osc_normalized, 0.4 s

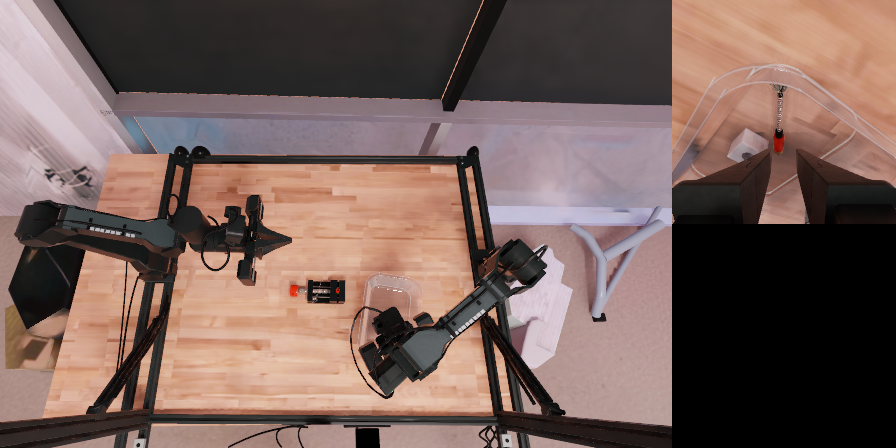R 291 173 48, 11 -30 -95, 89 46 -5, 19. Camera 473 301 1055, -4 -40 -92, -100 1 4

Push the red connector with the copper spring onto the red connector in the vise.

[0.004, -0.002, -0.015, 0.008, 0.000, -0.069, 0.50]
